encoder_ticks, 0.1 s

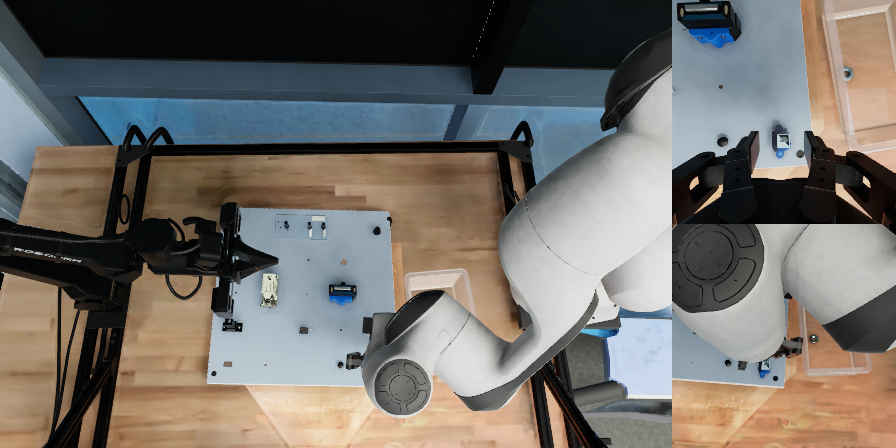R joints 0 4 27 -151 -23 145 97, 354 158 109, -2 -24 -97, -100 7 1, 40. Camera 449 299 1080, -1 -39 -92, -100 0 1
2049,2090,2360,325,1782,3692,3152,40

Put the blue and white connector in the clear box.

2053,2113,2359,339,1757,3691,3180,40
